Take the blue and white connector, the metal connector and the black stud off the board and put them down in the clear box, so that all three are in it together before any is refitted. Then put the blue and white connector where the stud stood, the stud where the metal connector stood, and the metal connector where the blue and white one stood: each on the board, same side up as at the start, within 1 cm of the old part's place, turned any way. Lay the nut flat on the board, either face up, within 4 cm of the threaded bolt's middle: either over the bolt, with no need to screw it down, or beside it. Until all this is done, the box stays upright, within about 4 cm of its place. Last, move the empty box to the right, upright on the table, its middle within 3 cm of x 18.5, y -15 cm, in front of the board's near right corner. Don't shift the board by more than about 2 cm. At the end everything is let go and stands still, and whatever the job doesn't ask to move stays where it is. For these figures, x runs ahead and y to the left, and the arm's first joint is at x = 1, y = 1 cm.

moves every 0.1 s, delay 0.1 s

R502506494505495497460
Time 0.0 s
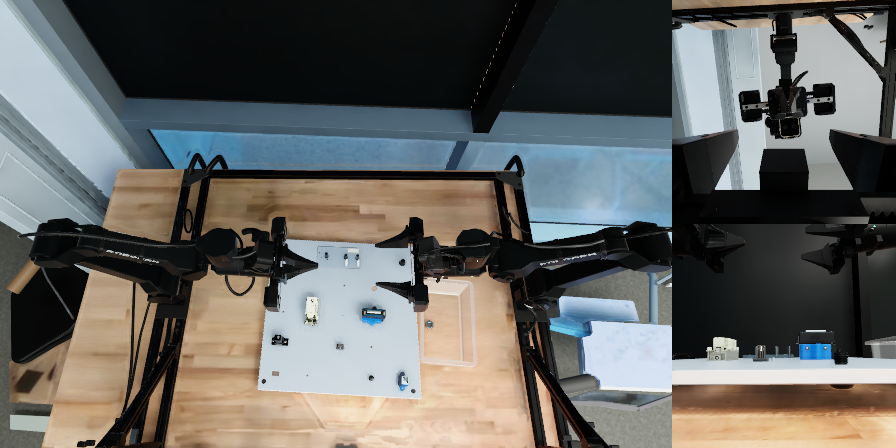C565 R515707322401514502497494400080

R505512488511490493460
R508517482514488491473
R509520479514488491492
R509521479513488492500
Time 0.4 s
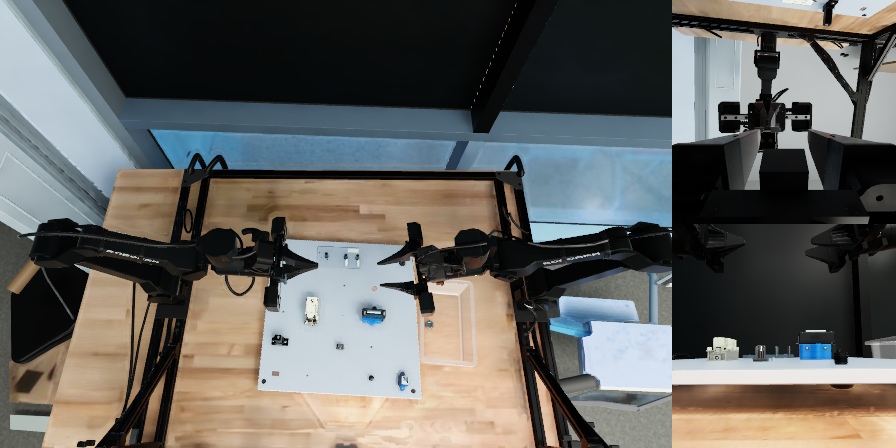C565 R517711317403523491511507401041

R509521480514488492500
R509521479514487491500
R509520479514487491500
R509521479513488491500
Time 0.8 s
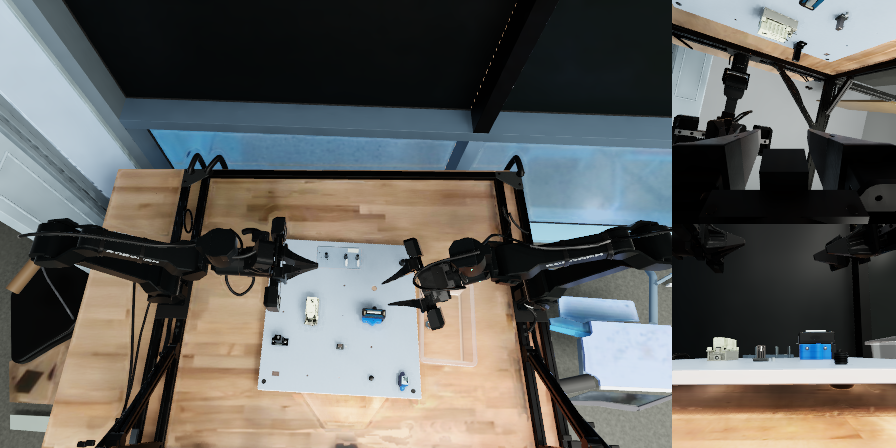C565 R521719309409537480530522407041

R509521480513488492500
R509520480513488492500
R509521480514487491500
R509520480514487491500
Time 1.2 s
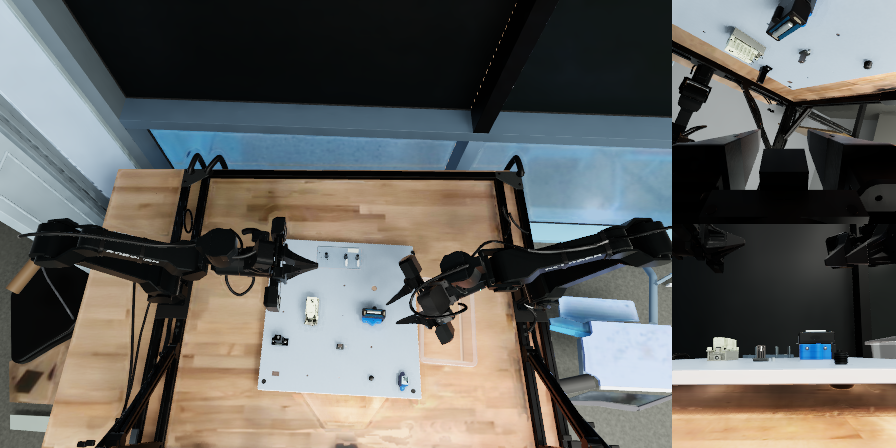C565 R525727301419552472549532419041

R509521480513488492500
R509521480513488492500
R509521480514488491500
R510521480514488491500
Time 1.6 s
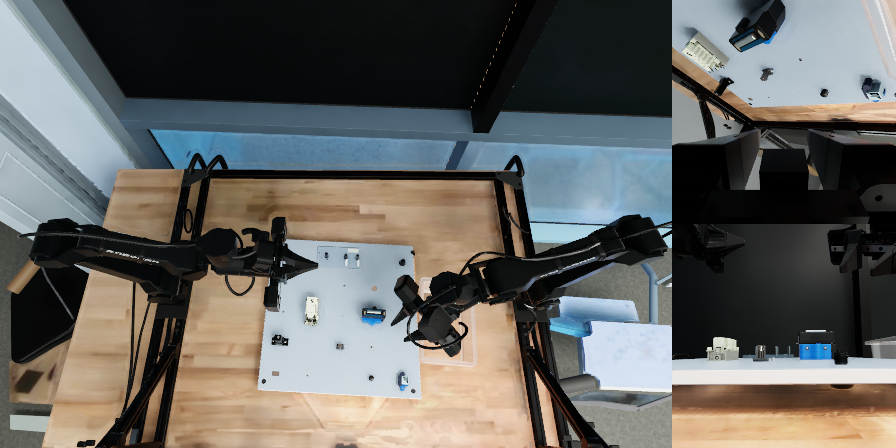C565 R529735293432566469567538436041

R510520480513488492500
R510521480513488492500
R509520481513488492500
R505512489508493495500
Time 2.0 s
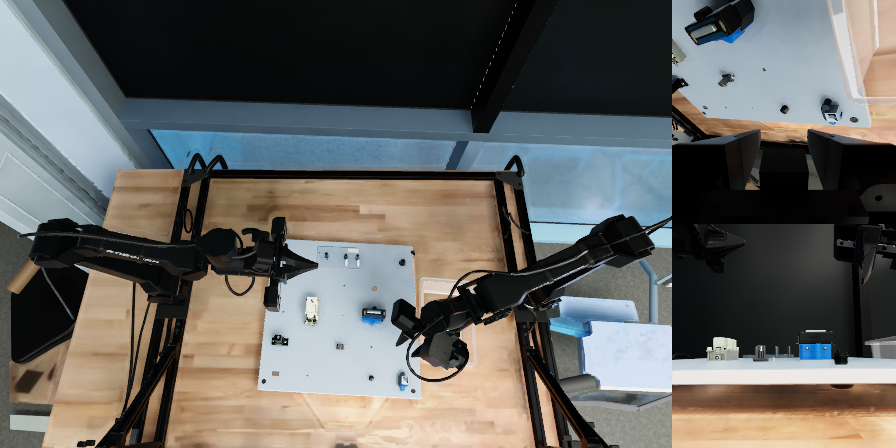C565 R534742285446579471581539457041

R504510490507494495500
R505512490507493495500
R506512489508492495500
R504509493506495497500
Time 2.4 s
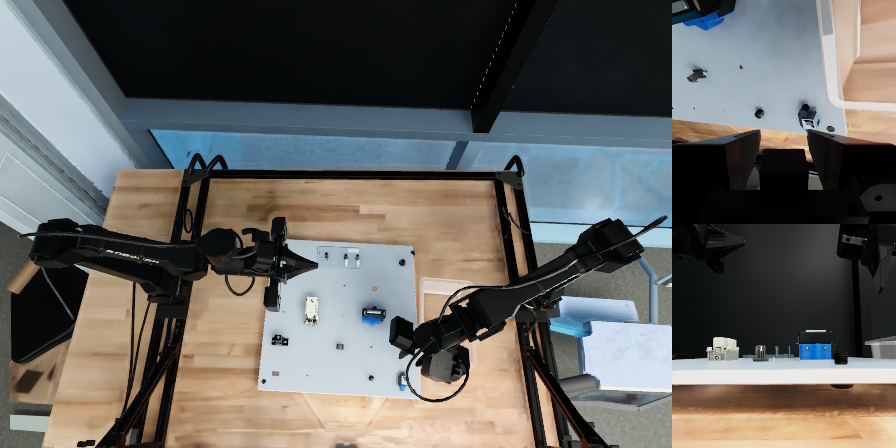C565 R536747281456586474588537470041

R503506494505496498500
R503505495504496497500
R503506495504496497500
R502505496504497498500
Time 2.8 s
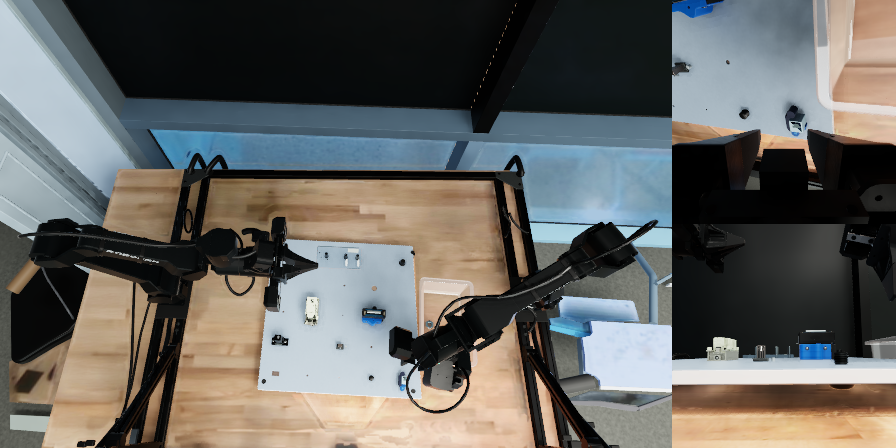C565 R537749279461589477591534478041

R502504496504497498500
R502504497504497498500
R502504495503496498500
R501504498502498498500
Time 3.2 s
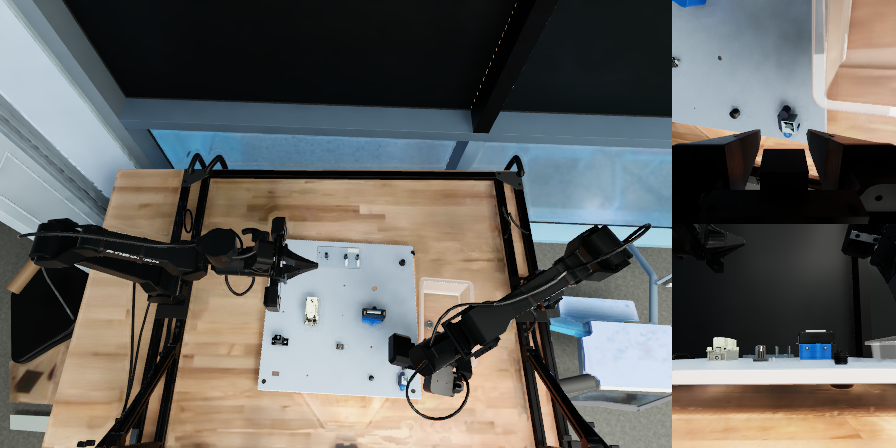C565 R538751277464591480593533483041

hold
hold
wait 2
R499503497505500493500
R496506493509500486500
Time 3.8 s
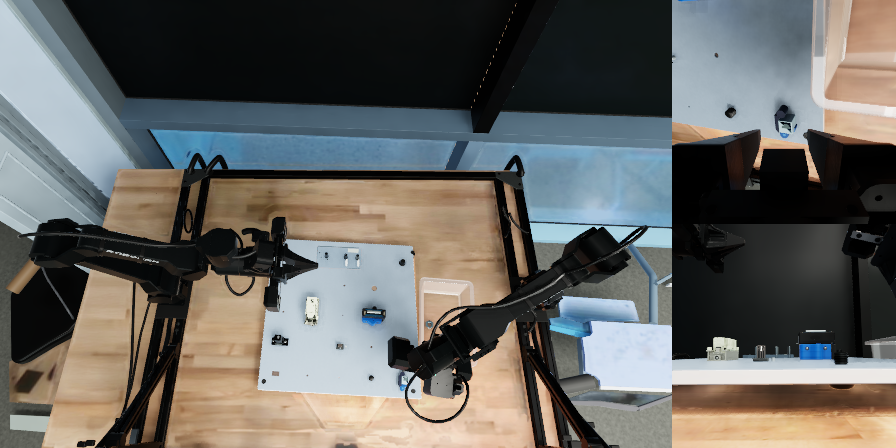C565 R537751277467592481594531485041

R495506492511501483500
R495508492511501483500
R496510494511500484500
R497511495510500485500
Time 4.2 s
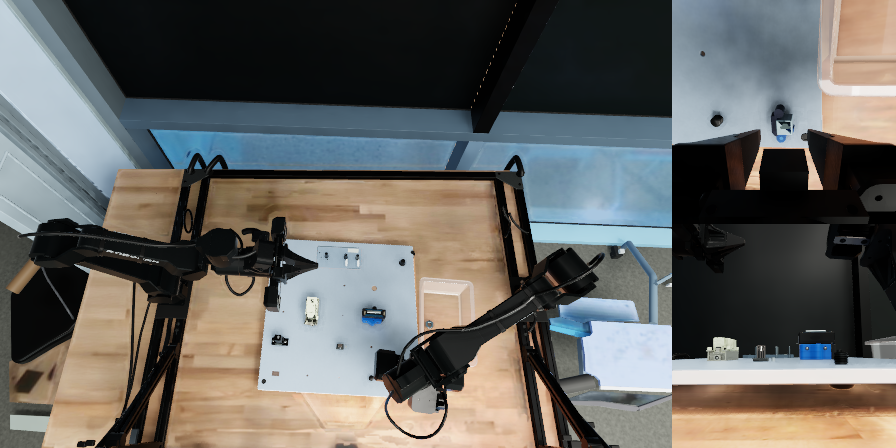C565 R536754274489599495599510487041

R498514497506501491500
R498516498502501497500
R499513499
R499508500
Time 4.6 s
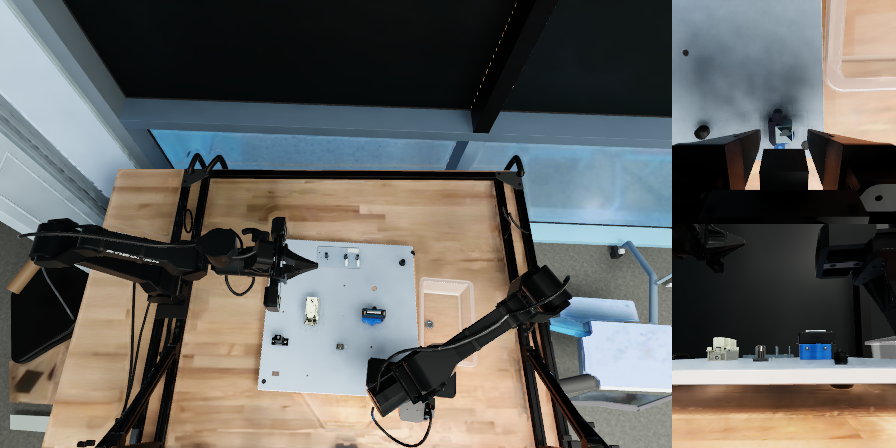C565 R535758273500600502599500487041

R500503500500499500469
R500501500500499500469
R500500500500500500481
R500500501500500500488
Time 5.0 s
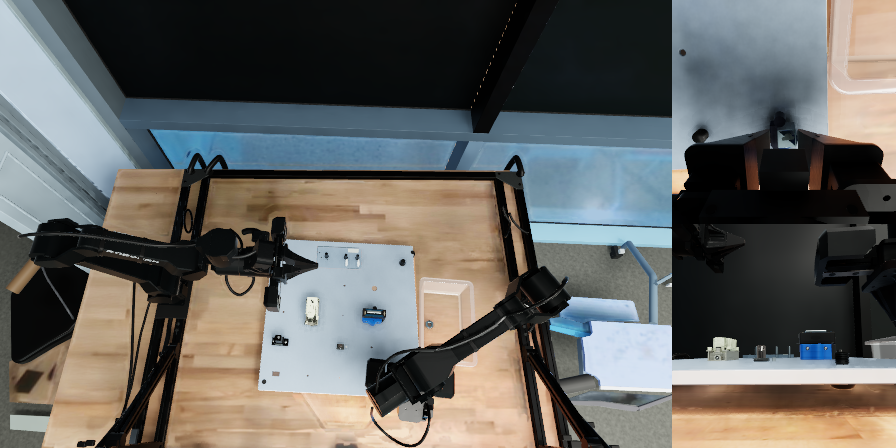C565 R535760273500600502599500487023

R500500500500500500488
R500500500500500500488
R501495501
R501489501
R500480500
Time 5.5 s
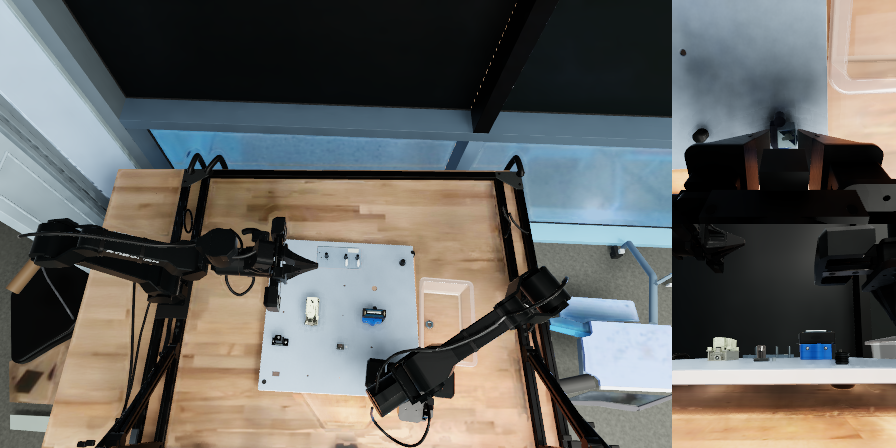C565 R535760273500600502599500487023

R500472500
R500482501
R501494500
hold
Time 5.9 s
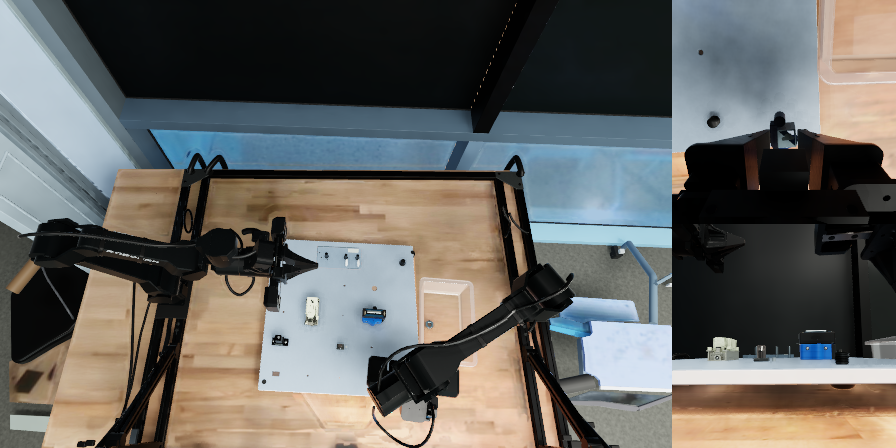C565 R535752273500600502599500487023

hold
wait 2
R503493503500507500490
R506487507500515500490
R512488512499520500490
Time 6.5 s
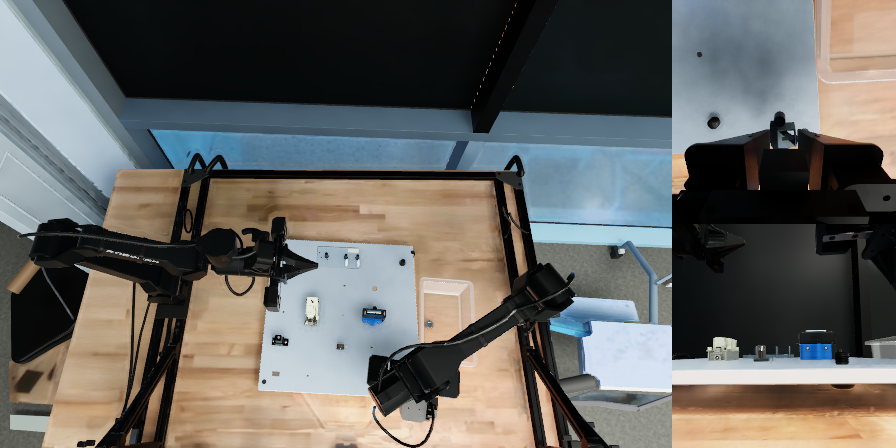C565 R536751273500600502598500481023

R517493517499520500490
R518497518499519500490
R518499518499519500490
R519500518499519500490
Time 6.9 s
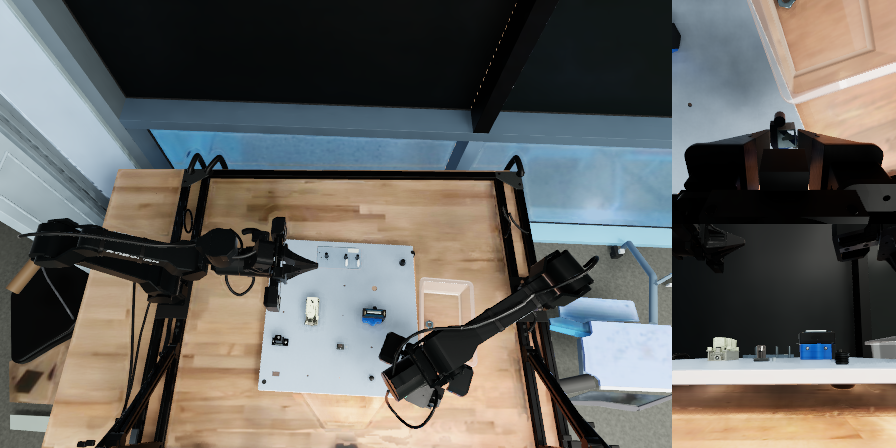C565 R543747279501600502589500455023

R519501519500519500490
R519501519499520499490
R519501519499520500490
R519503519500520500490
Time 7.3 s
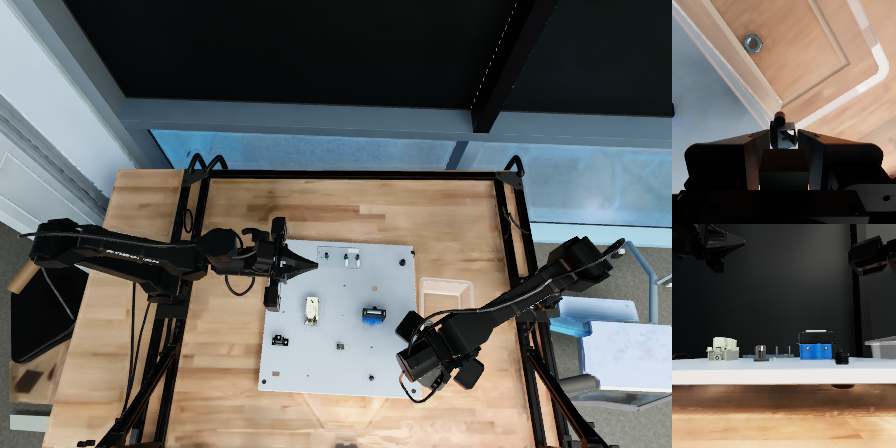C565 R551747286501600501574500433023

R518505518500519500490
R517507518499519500490
R516508518499519500490
R516513516499519500490
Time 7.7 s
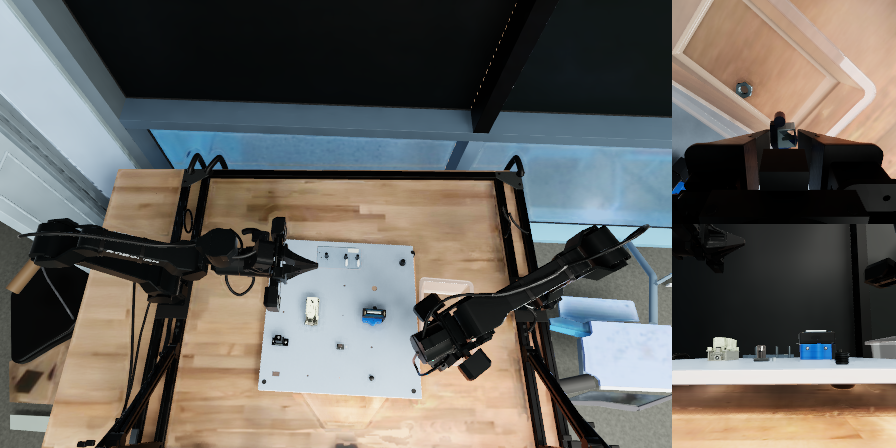C565 R558749292501600501553500415023

R514517514499519500490
R511521511499520500490
R508522508500519500490
R505514505500512500490
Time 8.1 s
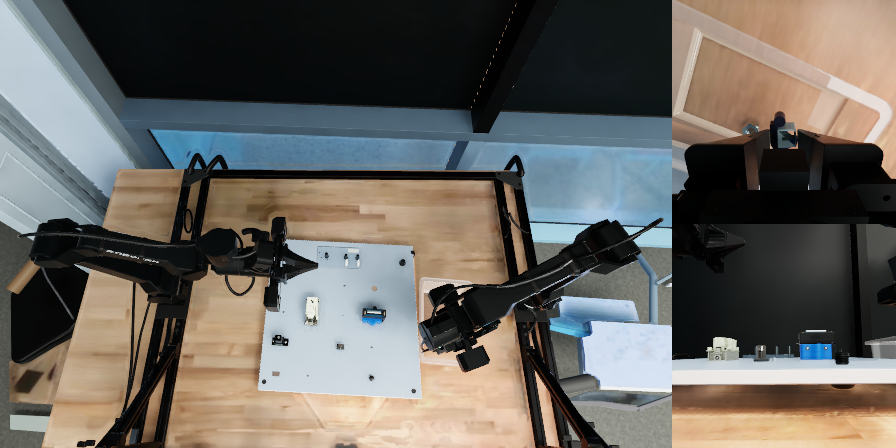C565 R563756297501600501529500404023

R502512503500506500490
R501513501500502500490
R501514501500503500490
R500511501
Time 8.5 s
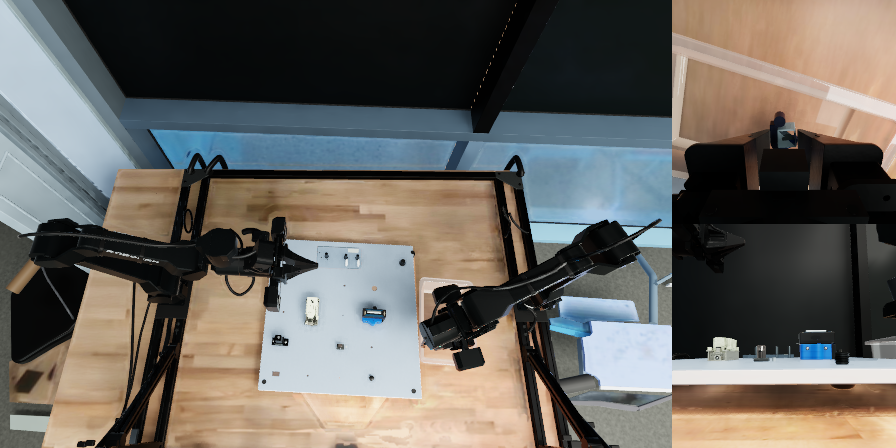C565 R565762298501600501520500402023

R501509501500502500490
R500507501
R501506500
R500506500
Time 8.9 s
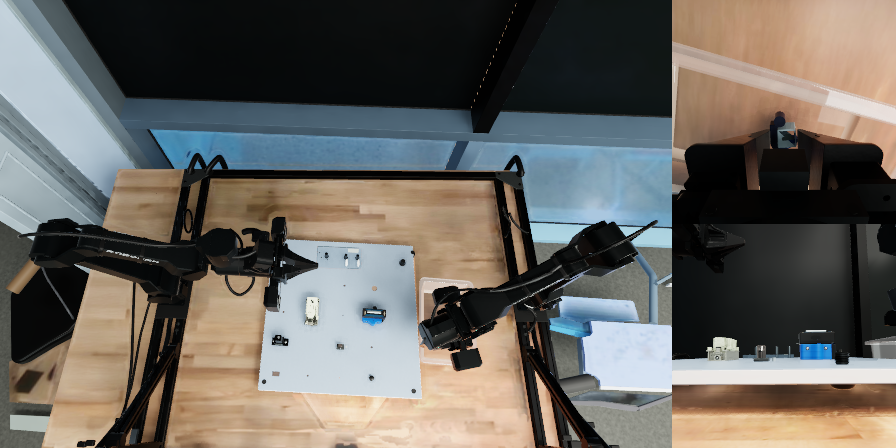C565 R565765298501600501517500402023

R500506500
R500507500
R500504500
hold
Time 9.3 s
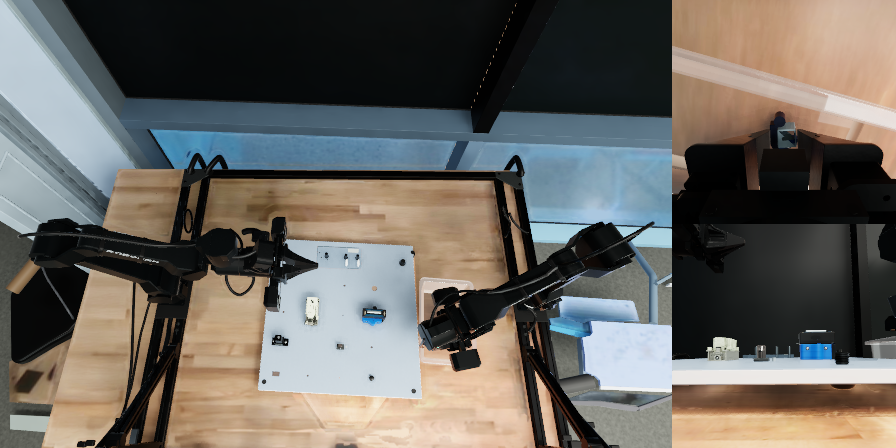C565 R565767298501600501517500402023

hold
hold
hold
R499500500500500500514
R499500500500500500510
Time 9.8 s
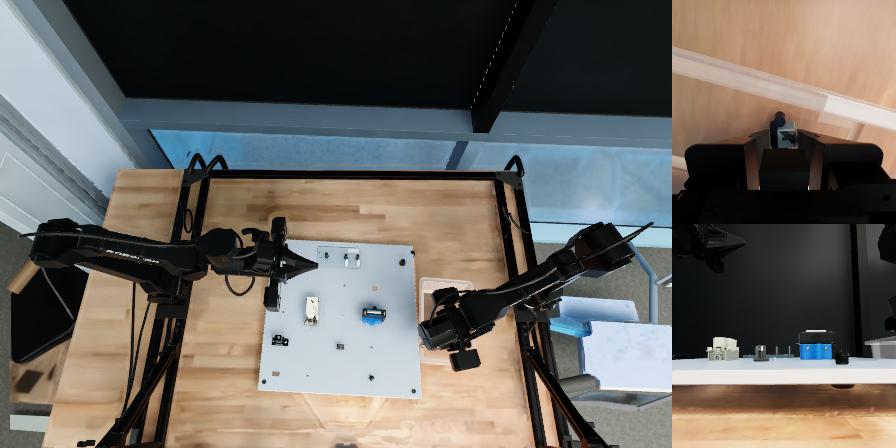C565 R565768298501600500517500402024

R500500500500500500507
hold
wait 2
R501491500
R501482500
